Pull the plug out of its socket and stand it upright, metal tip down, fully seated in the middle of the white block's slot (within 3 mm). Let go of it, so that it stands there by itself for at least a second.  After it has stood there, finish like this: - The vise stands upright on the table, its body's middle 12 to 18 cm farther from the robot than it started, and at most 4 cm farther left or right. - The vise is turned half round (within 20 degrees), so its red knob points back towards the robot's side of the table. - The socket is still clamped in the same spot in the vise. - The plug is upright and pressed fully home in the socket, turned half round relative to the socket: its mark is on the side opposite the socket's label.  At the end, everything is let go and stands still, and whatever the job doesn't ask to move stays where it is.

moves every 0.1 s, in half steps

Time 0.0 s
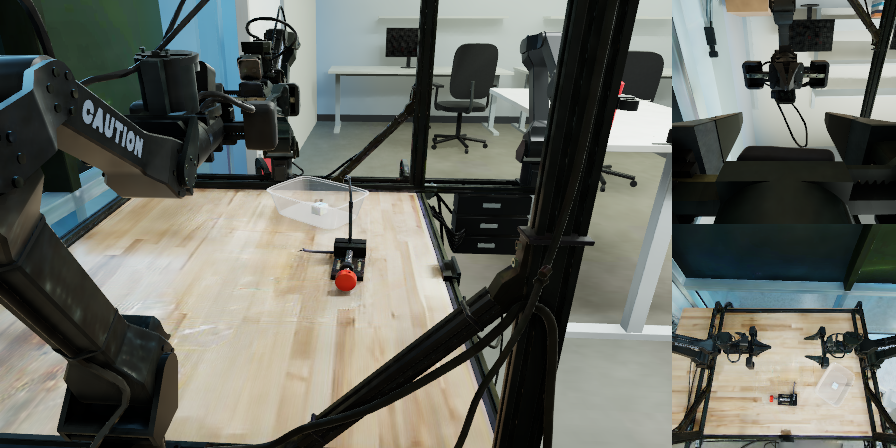C523 R457533462496499400600498496080

R527516497513500501495
R553530493524500501495
R548526495522502502500
R546530496522502502495
R556534494526502500495
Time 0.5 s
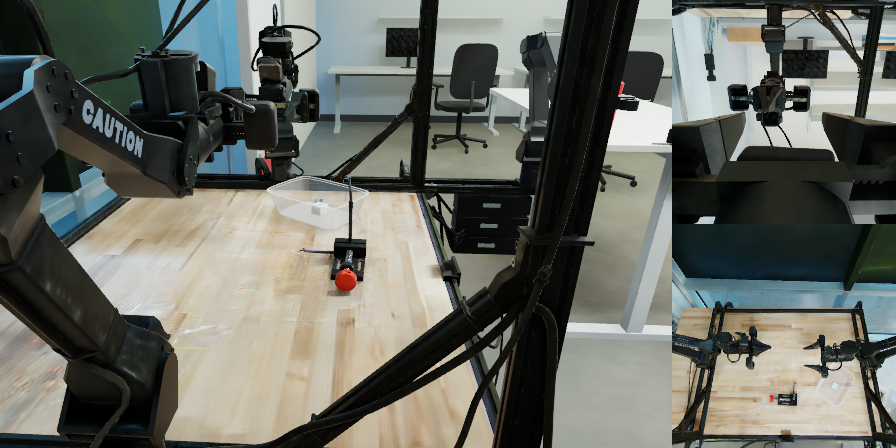C523 R468539461495517402600501495073

R550528494523500499500
R548528495523502499494
R556536494527502497495
R550528494522502500500
R548528495523502499494
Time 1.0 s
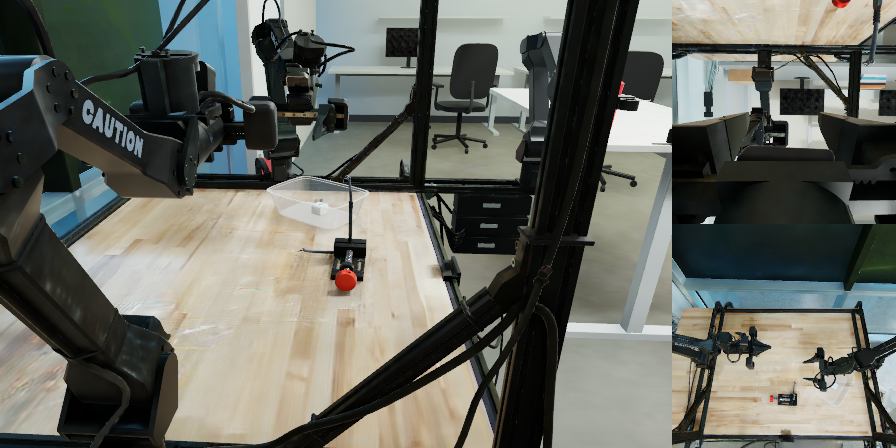C523 R481547460494537407600502494066

R556532494528502499494
R549528497523500499500
R548530495522500500495
R556534494525502498495
R550528496523502497500
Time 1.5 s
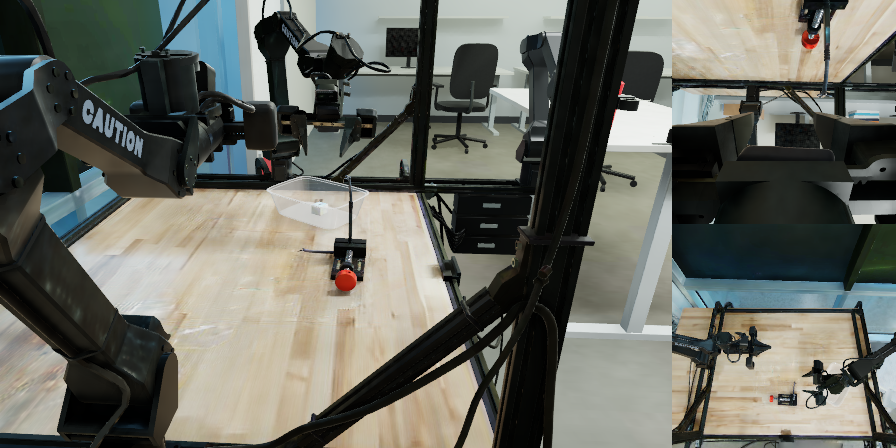C523 R494554459493556417600502493057

R548532495523502499494
R554538495528500499495
R542532498523500499500
R528536495523500497494
R521542493523500499494
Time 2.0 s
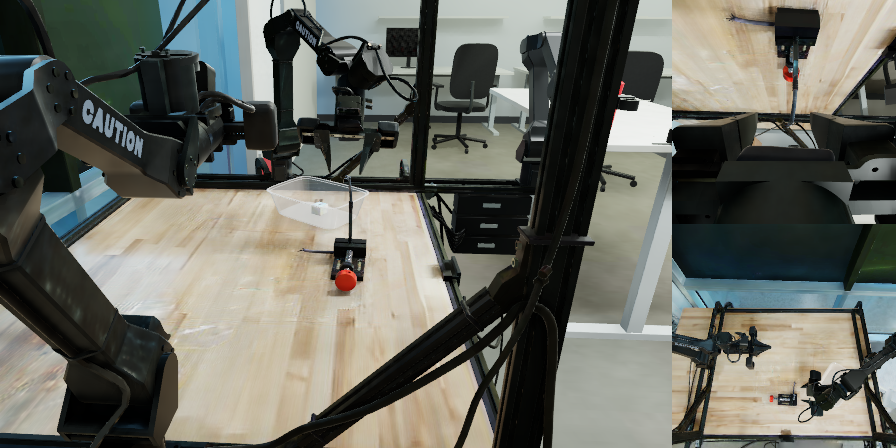C523 R503563458493571430600503493049

R522542495521502498500
R512536497517500499495
R503530497513500499495
R499526498513500499500
R501520497508500499500
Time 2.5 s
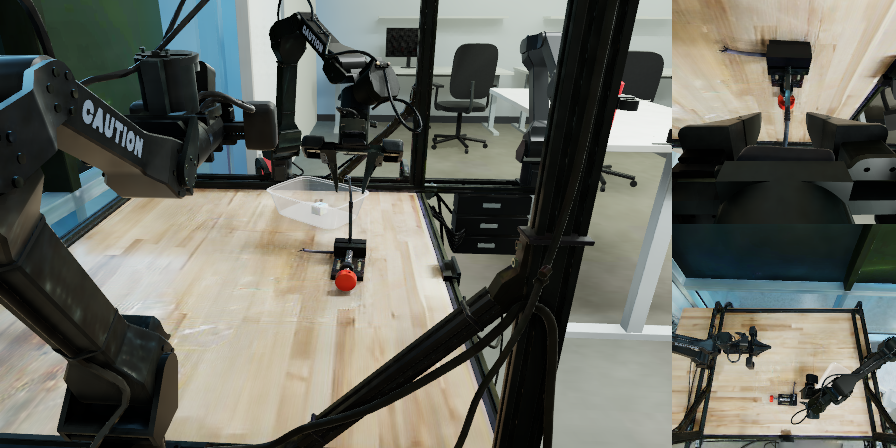C523 R505571457493580441600503492043

R501516497506500500500
R502514499506500500500
R502512499
R500512500506500500500
R500512500
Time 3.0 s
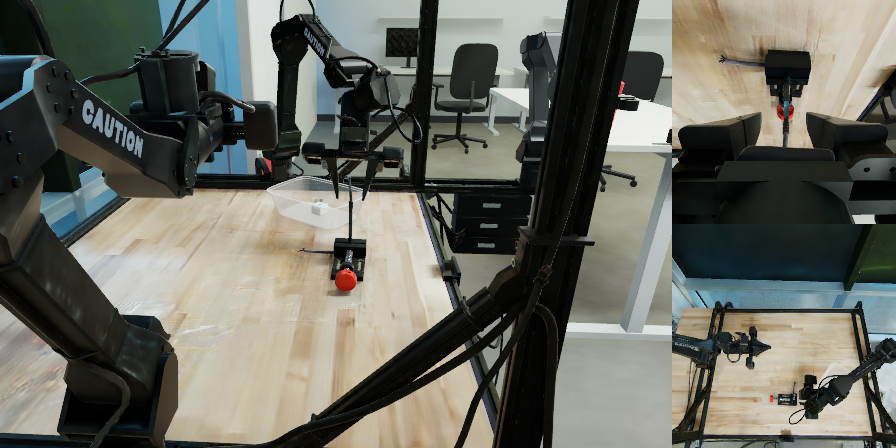C523 R505574457493583444600503492043

R500510500
R502506499
hold
hold
hold
hold
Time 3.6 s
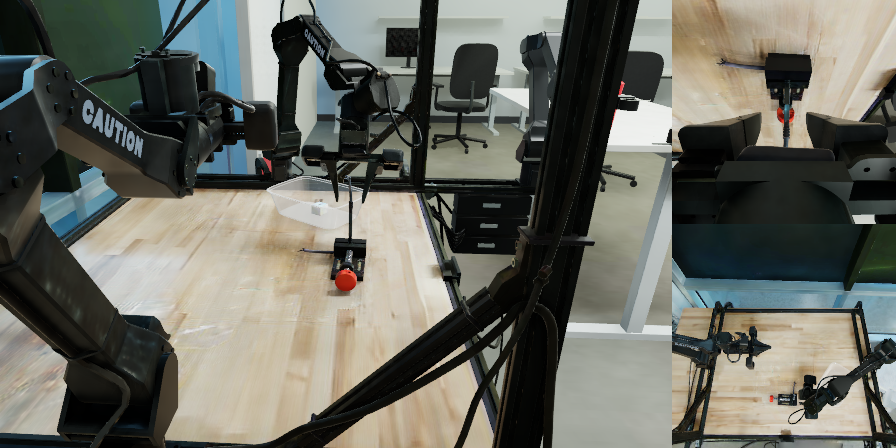C523 R505575457493583445600503492043

R500508485502500499489
R500520468502500499489
R498520464500500500485
R500516468500500500491
R500508480500498500491
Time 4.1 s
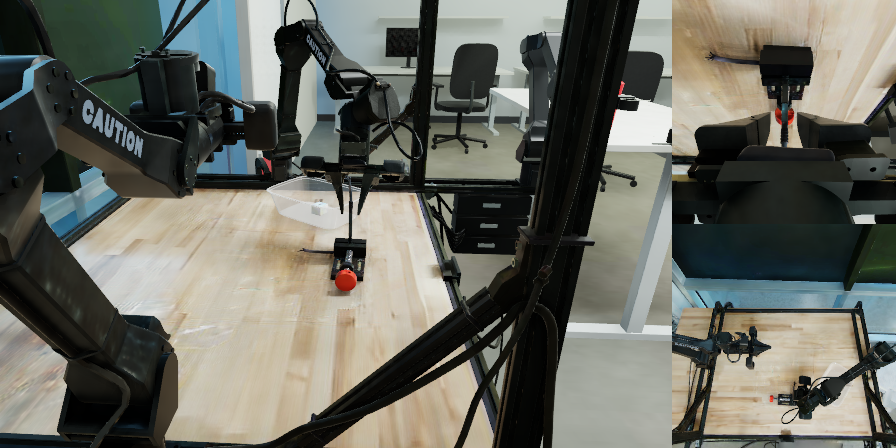C523 R505579450494584446600502492024

R502504488
R500502496500500500477
R502502499500500500479
R500500500500500500491
R498500501500500500495
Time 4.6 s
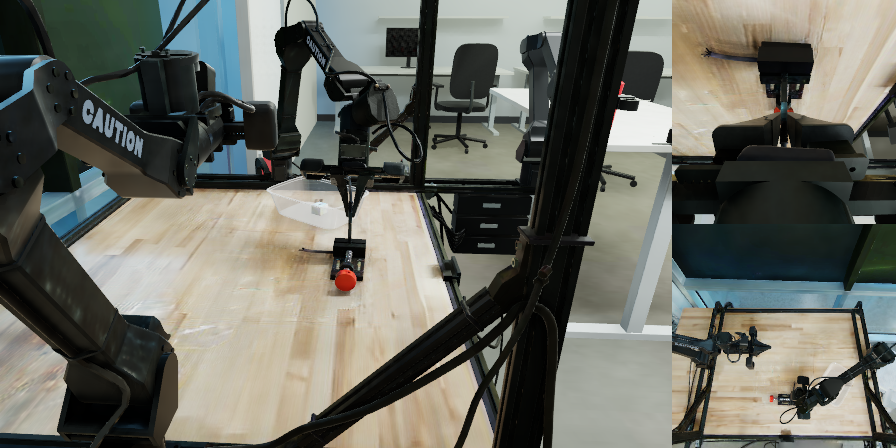C523 R505580449494584446600502492006

R500500500500500500495
R500502500500500500495
R499490498
R498482496
R500470494
R500462494
R500474496
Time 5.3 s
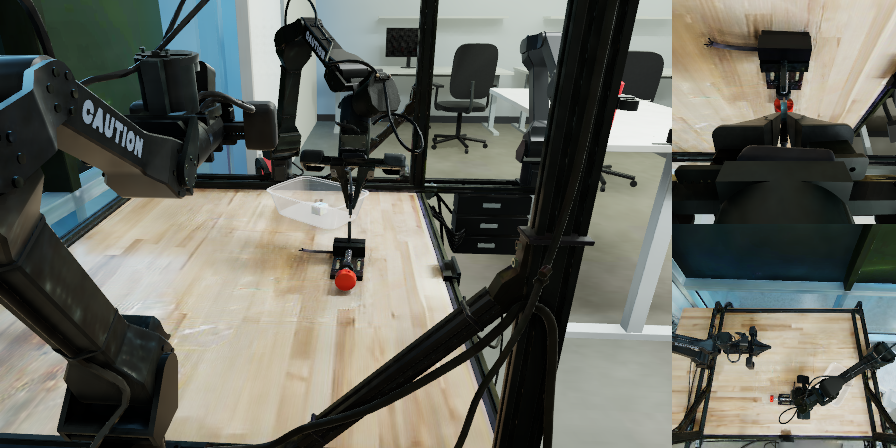C523 R505575449494584446600502492006

R501488497
hold
hold
R493500529501508502495
R484500556503518501495
R481500573502522499495
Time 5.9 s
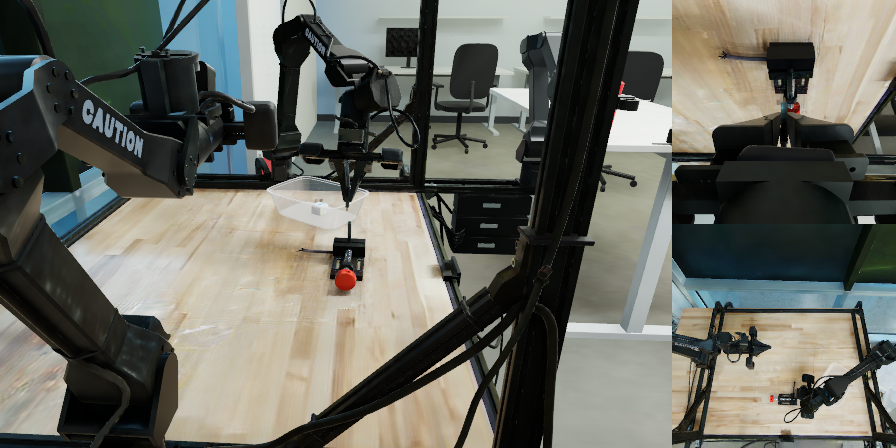C523 R503574456489584447599503485006

R484498550500516500495
R486498549500516500495
R484500561500518500495
R481500573499522498495
R485500547500516500495
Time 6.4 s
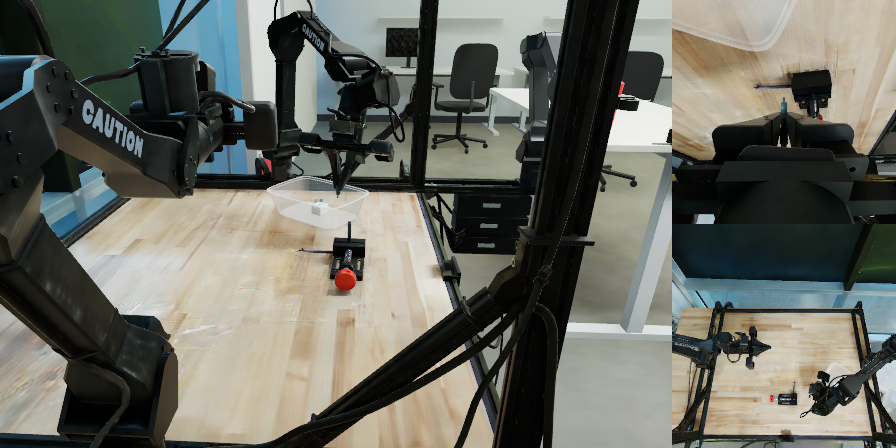C523 R499573470481584449595503470006

R487498547500516500495
R484500561500518500495
R481500573499522498495
R486500549500516500495
R485498547500516500495
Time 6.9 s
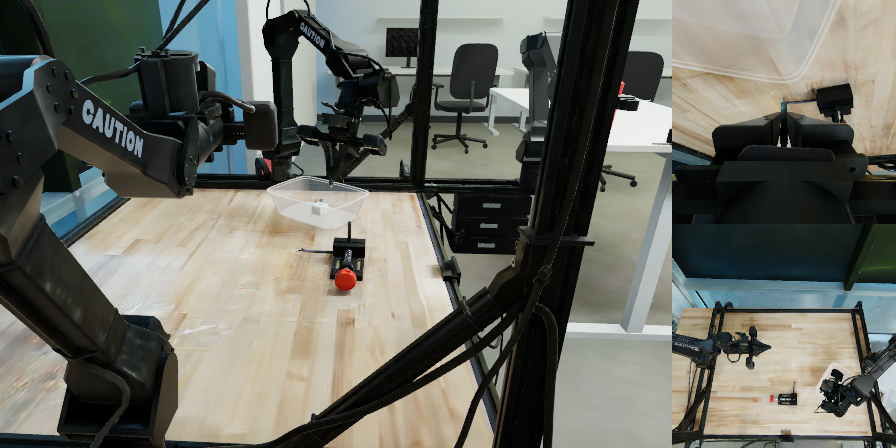C523 R496572484473583452590504456006

R483498559500518500495
R481500573501522497495
R486500549499516498495
R486504549500516500495
R483508559500518500495
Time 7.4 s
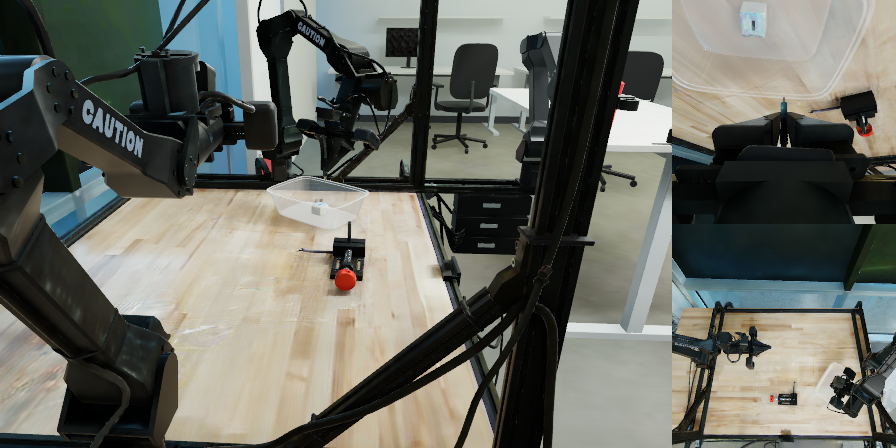C523 R492572498466583456582503443006

R482512570502522499495
R486532549500516500495
R492546527500508500495
R495546515500504500495
R499526507
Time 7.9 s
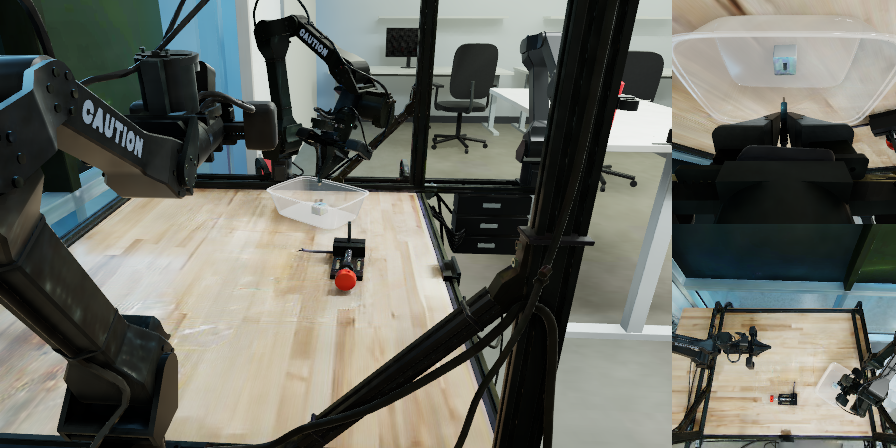C523 R489580507462583459576504436006

R501522502
R500524500
R500524500
R500518500
R500516500
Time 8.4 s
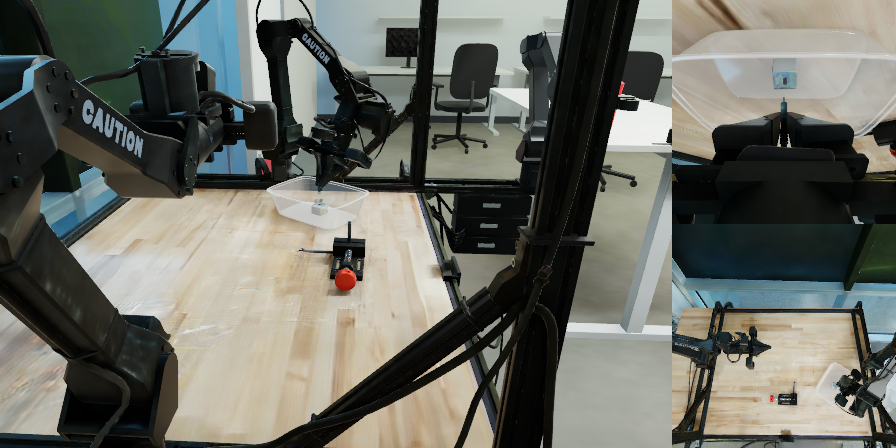C523 R489585508462583459576503435006

R500514500
R500512500
R500512500
R500512500
R500508500
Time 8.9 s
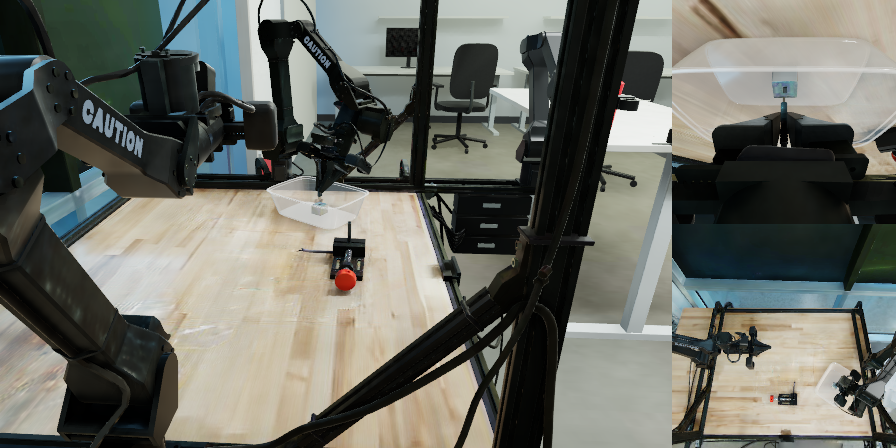C523 R489588508462583459576503435006

hold
hold
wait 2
R500506500
R498512501
R500512500
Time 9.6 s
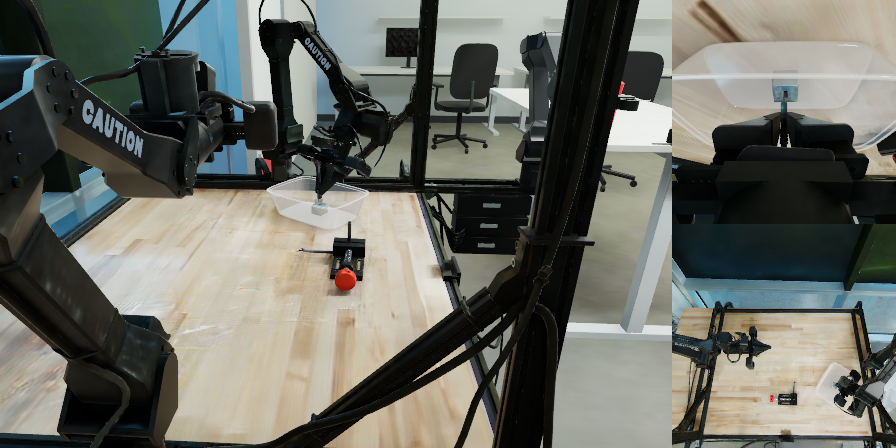C523 R489590508462583459576503435006

R500508500
R500508500
R500510500
R500510500
R500510500
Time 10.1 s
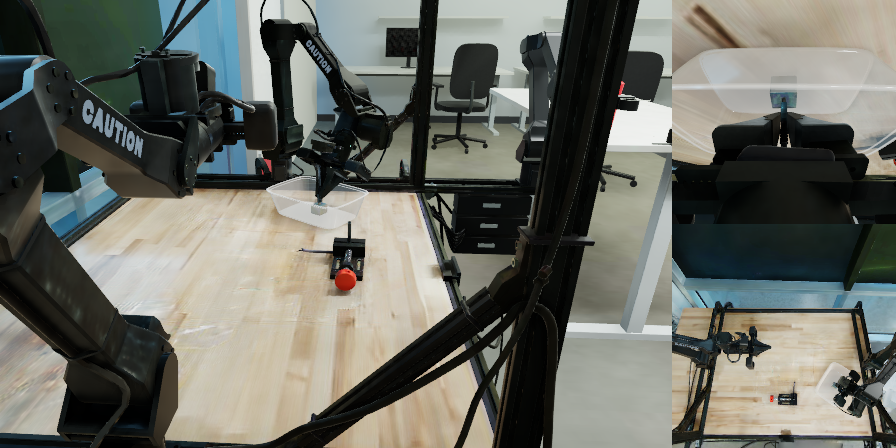C523 R489592508462583459576503435006

R501512502
R500510500
R500506500
hold
hold
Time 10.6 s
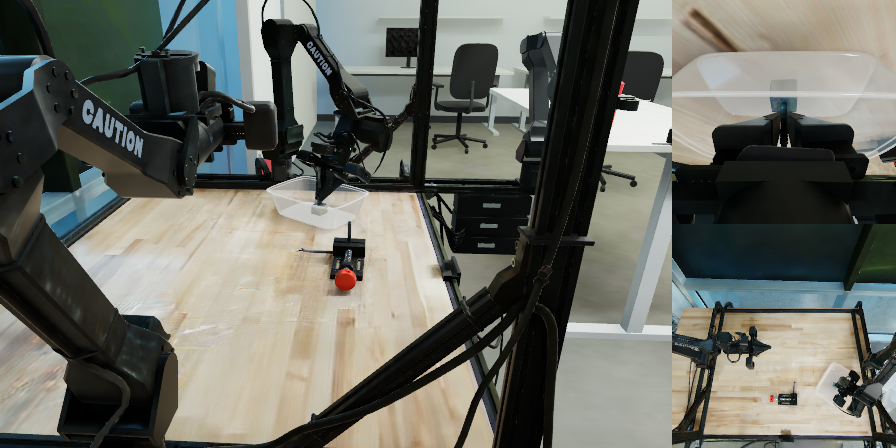C523 R489593508462583459576503435006

hold
R501502502502502499523
R500502500502502499523
R500502500500500500518
hold
hold
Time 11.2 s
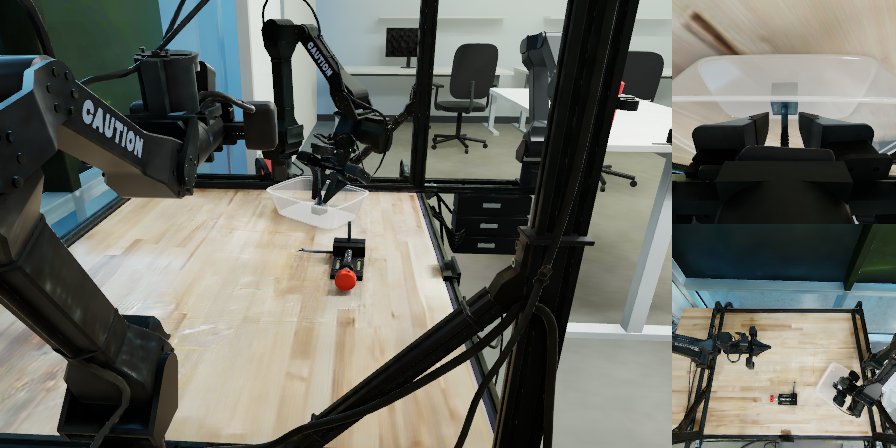C523 R489594508462583459576503435028

hold
hold
R503454503500500500505
R506408504500500500505
R507396486502494499510
R510406466504490498507
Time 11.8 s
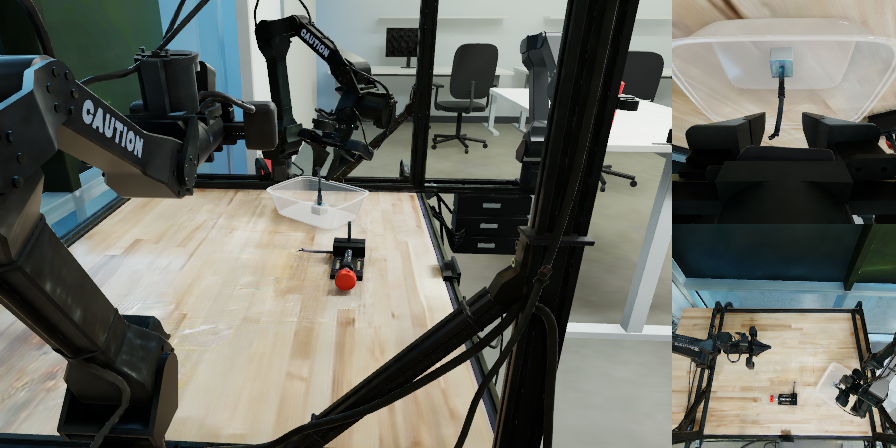C523 R491578506463584459577503436037

R520444429507480495512
R525478403508472494509
R526498390508468494513
R527500389508468494509
R526502390511470495513
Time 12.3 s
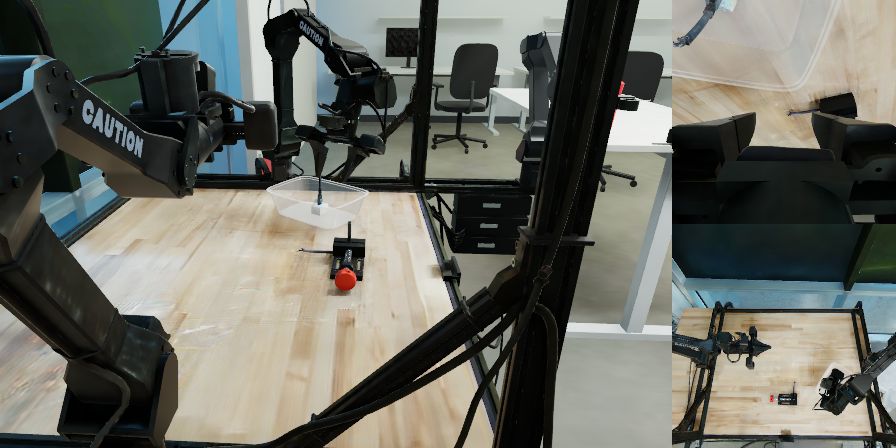C523 R496573482477589460590503457056

R526502390511470495509
R524502392509468496513
R524502392509468496509
R524502392512470497512
R524504392514470498508
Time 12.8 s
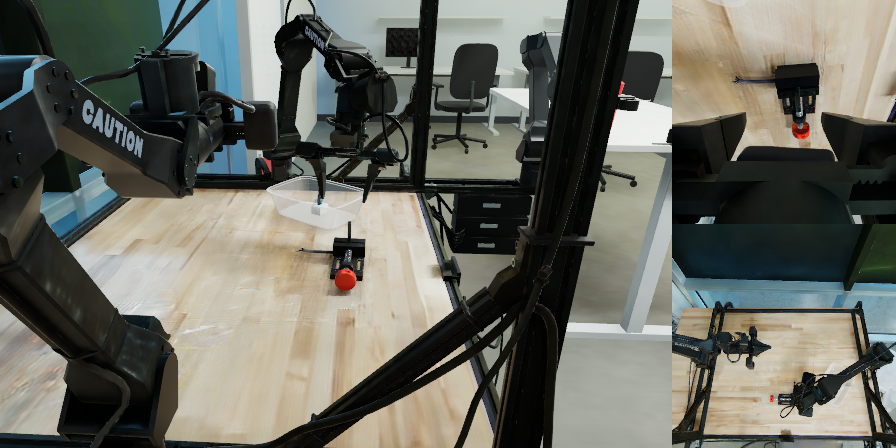C523 R502575454491594466598502482075

R517526415529478497507
R509546438542488496500
R504534472529496497500
R501510493511498500500
hold
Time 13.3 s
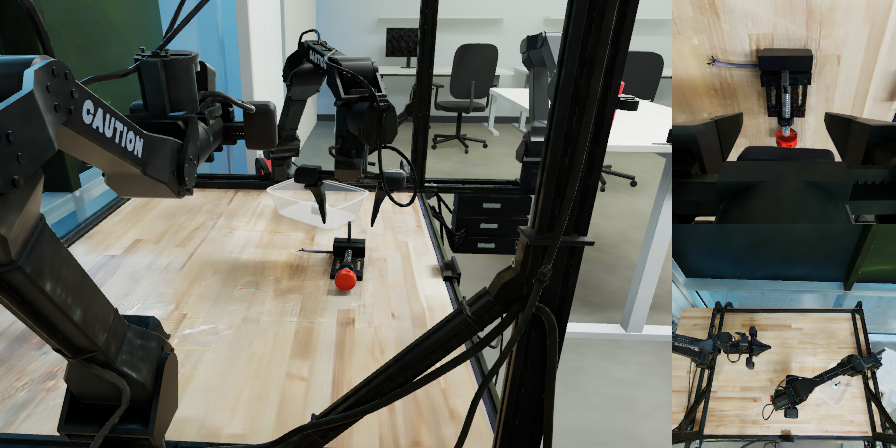C523 R504581444496599485599502489079

hold
hold
hold
hold
hold
R500526504506500500500
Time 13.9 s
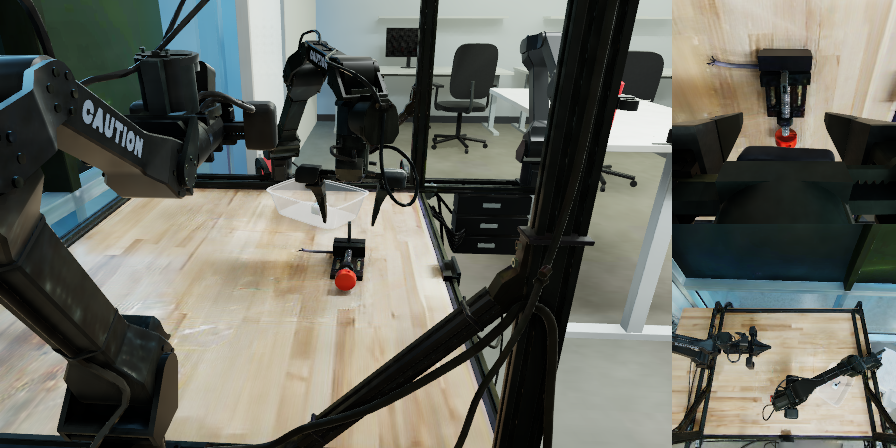C523 R504581444496599485599503490079

R502552510510500498500
R500564511513500499500
R501554508510500498500
R500536506508500499500
R500528504
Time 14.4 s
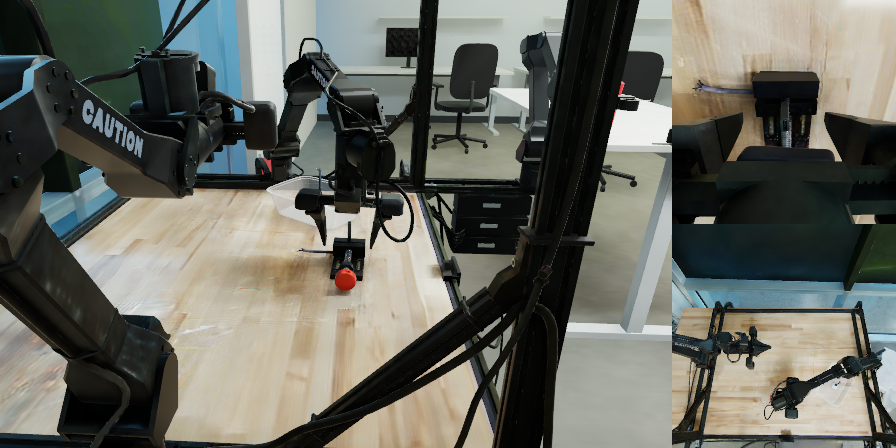C523 R504593447496600494599503489079

R502526504
R502524504502498499500
R501514502
R501508502
R501508502
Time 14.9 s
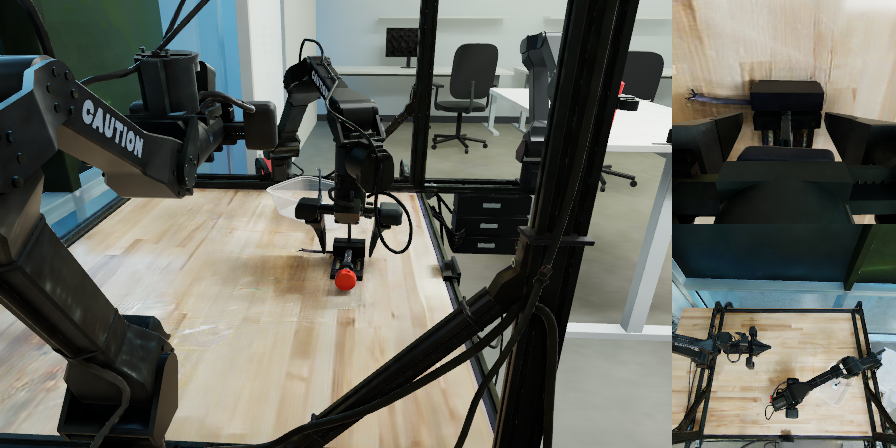C523 R504598447497600495599503490079

R500506500502500499465
R499500498500500500465
R500500500500500500477
R500500500500500500487
R500500500500500500487
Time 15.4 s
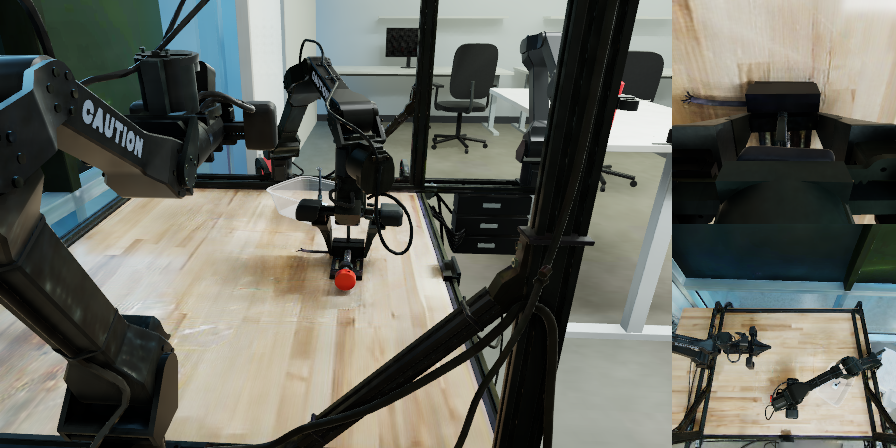C523 R504598447497600495599502490058

R500500500500500500487
R500490500
R501478497
R500478496
R500486496
R500496496
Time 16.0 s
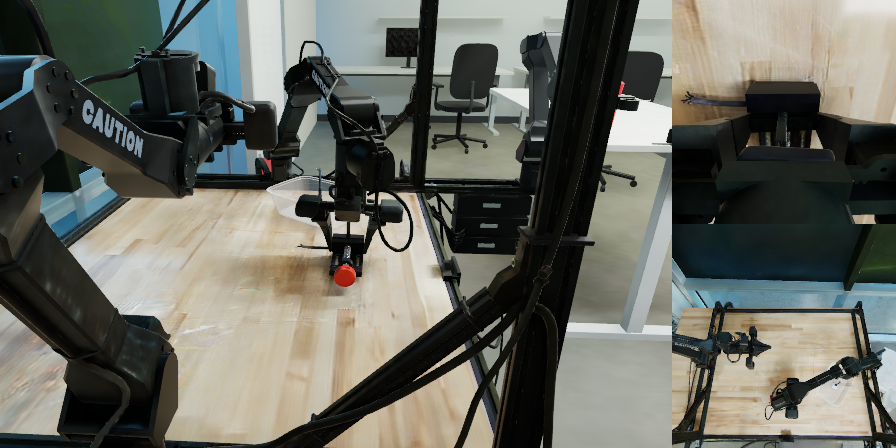C523 R504596447497600496599503490058

R503496497
R501494497
R501494497
R499496498
R502496499
hold
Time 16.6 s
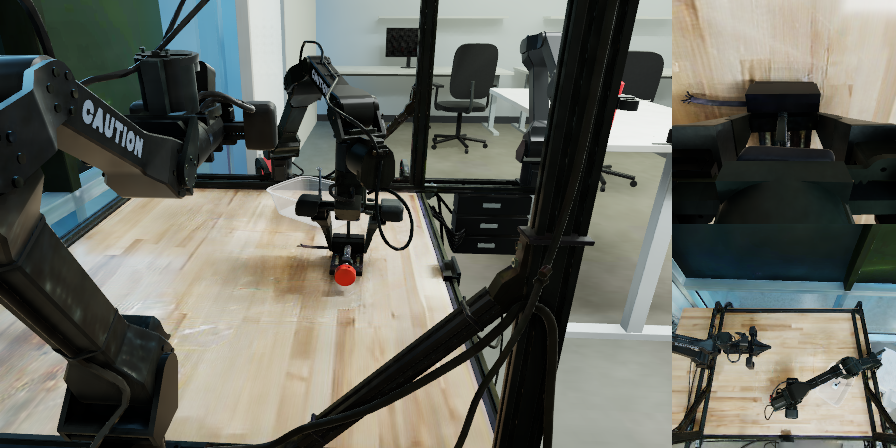C523 R504595447497600496599503490058

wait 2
R499500498500486500490
R497500499500470500490
R497500499500458500490
R496500502500456500490
R497500503500452500490
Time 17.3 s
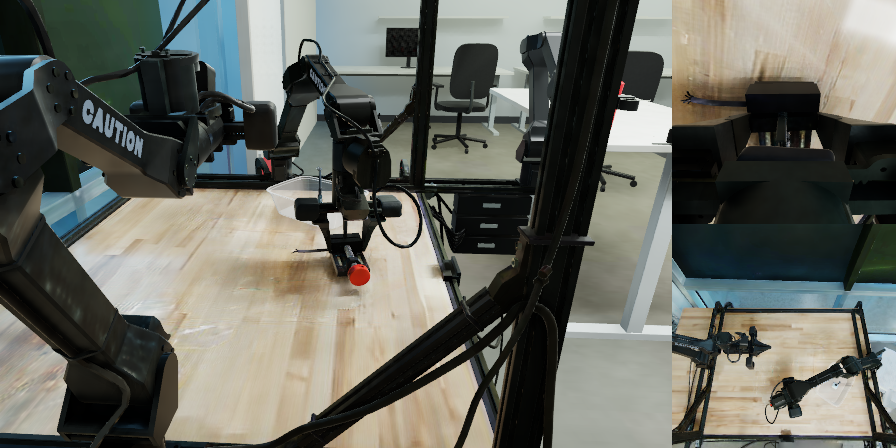C523 R503595447498600496599502515058

R496502502502450499490
R496500500500446500490
R496500502500444500490
R494502502500442500490
R494500502500440500490
